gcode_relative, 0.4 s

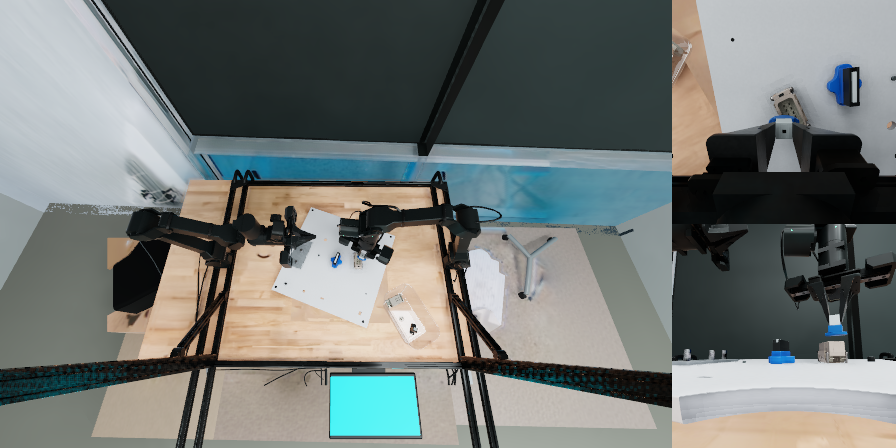R 371 9 112, 8 16 -98, 90 -44 0, 16. Camera 467 311 1029, 0 -42 -91, -100 -2 0

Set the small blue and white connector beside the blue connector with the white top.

G91 G1 X74.1 Y69.5 Z-12.6 A0.3 B-0.2 C-4.5 S0.0
